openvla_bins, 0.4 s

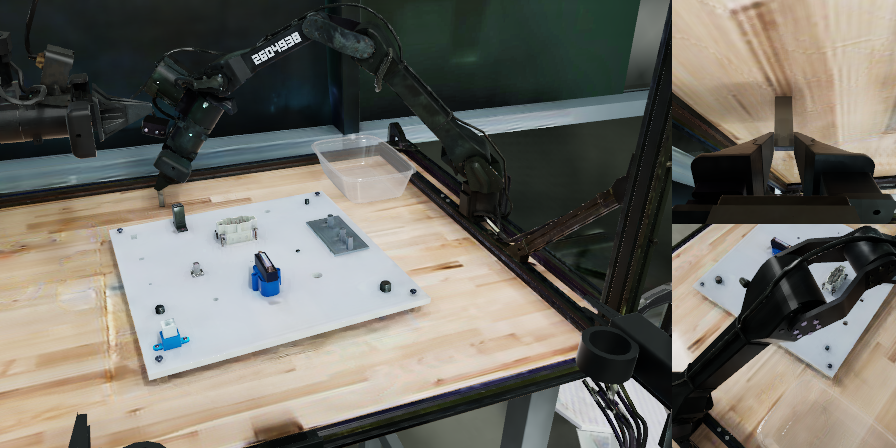R -325 -75 1163, -57 75 34, 7 45 -89, 16. Camera 522, 0 -88 -47

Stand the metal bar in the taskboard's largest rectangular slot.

128 105 92 124 120 127 0
